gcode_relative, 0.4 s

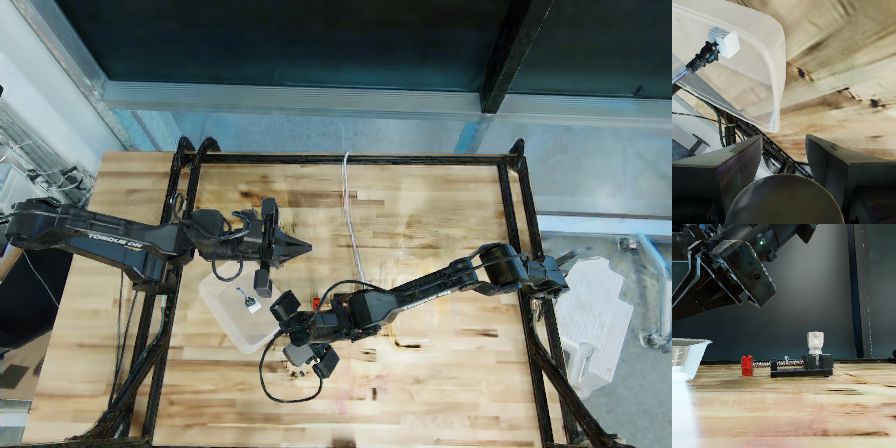R 595 150 97, 70 7 -71, -56 67 -49, 35. Camera 477 303 1040, 1 -41 -91, -100 -2 0

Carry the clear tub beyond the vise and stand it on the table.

G91 G1 X-3.7 Y-0.7 Z4.0 A0.0 B0.0 C0.0 S36.2
